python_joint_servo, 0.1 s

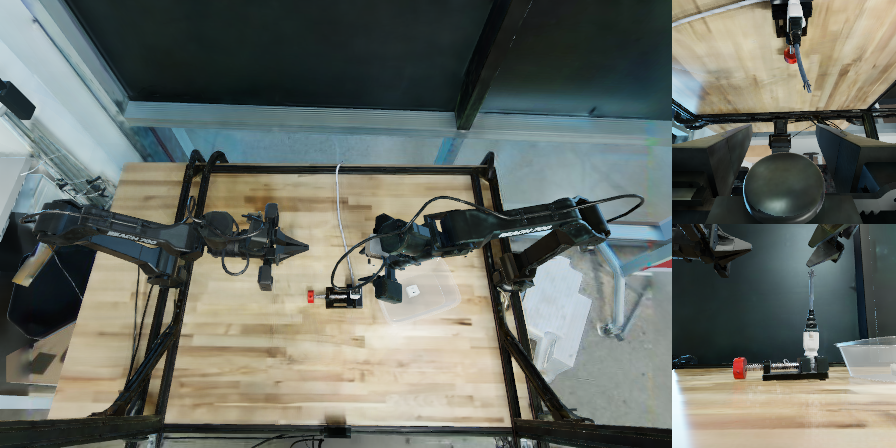R joints 7 86 75 -39 5 8, 406 34 232, 67 -1 -75, 4 100 2, 61. Camera 468 315 1034, 0 -43 -90, -100 -1 0
arm.servo_j([0.122, 1.493, 1.315, -0.673, 0.093, 0.132])
arm.gripper.move(0.061)

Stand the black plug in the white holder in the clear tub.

arm.servo_j([0.139, 1.656, 1.545, -0.922, 0.082, 0.155])
arm.gripper.move(0.055)
